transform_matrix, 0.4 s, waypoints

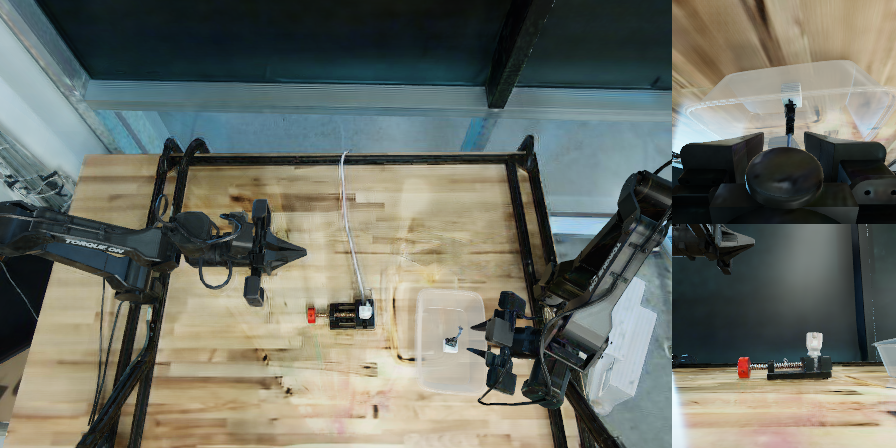R 196 117 90, 63 -20 -75, 27 96 -4, 40. Camera 462 305 1038, 2 -42 -91, -100 -1 -2
matrix: -0.729 0.268 0.630 0.196 0.178 0.963 -0.203 0.117 -0.661 -0.036 -0.750 0.090; gripper: 0.040

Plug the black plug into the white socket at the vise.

matrix: -0.730 0.267 0.629 0.228 0.175 0.963 -0.205 0.114 -0.660 -0.040 -0.750 0.050; gripper: 0.039
